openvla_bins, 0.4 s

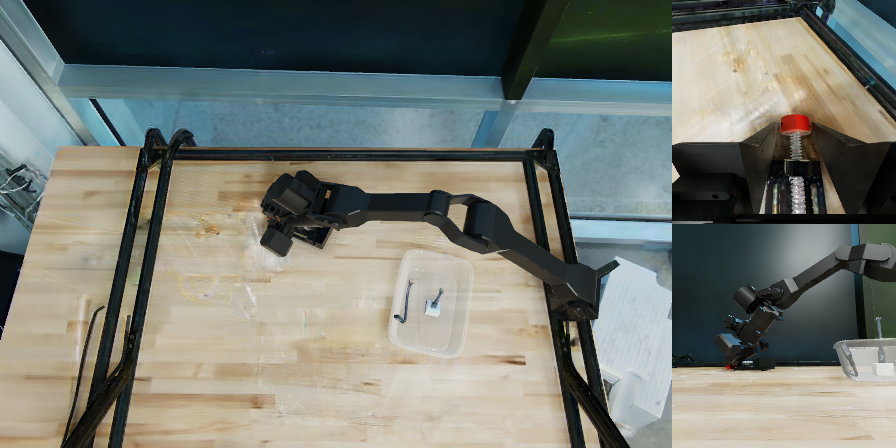R -134 -23 1132, -59 -1 81, 42 -86 30, 41. Camera 1036, 0 -43 -90

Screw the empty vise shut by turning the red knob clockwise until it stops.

129 127 129 80 107 139 124
